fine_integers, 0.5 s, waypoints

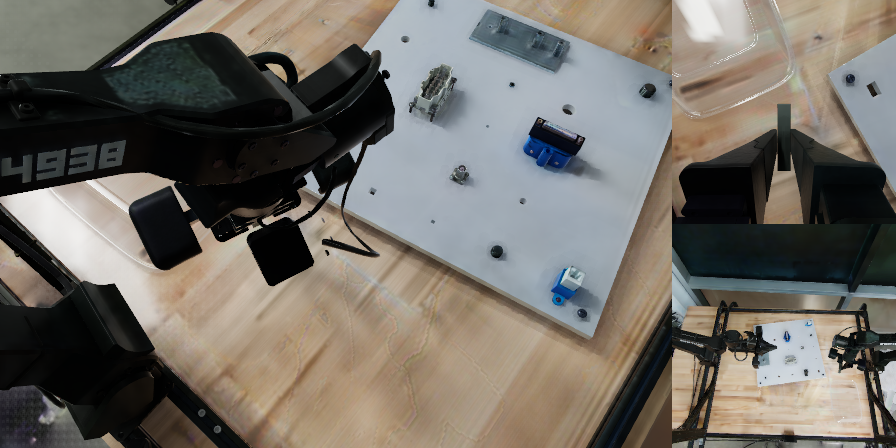R 196 32 91, 17 37 -91, 93 -35 3, 10. Camera 53 -202 551, 35 29 -89, 65 -76 1
19598,3169,9089,-23643,-16421,-5292,977

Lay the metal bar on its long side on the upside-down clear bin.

17611,13322,10287,-20656,-19251,-4764,48
